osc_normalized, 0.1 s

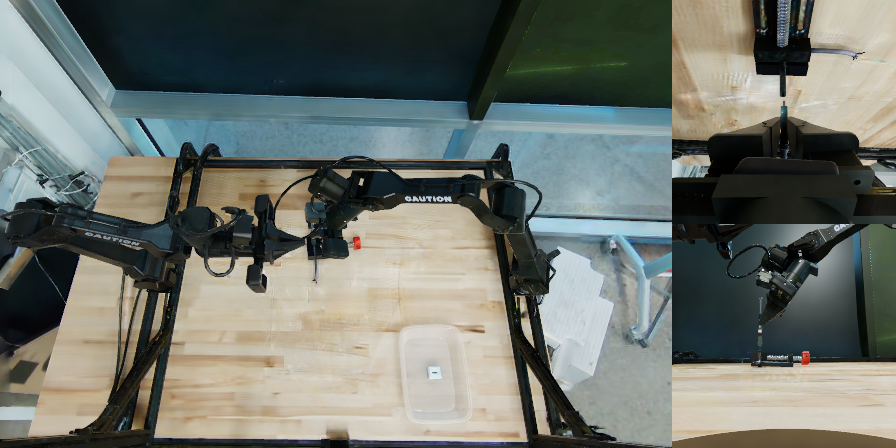R 525 -105 114, 56 10 -82, -15 99 2, 6. Camera 474 297 1031, 0 -42 -91, -100 0 0

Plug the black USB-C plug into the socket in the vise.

[0.000, 0.003, -0.002, 0.000, 0.000, 0.000, 1.00]
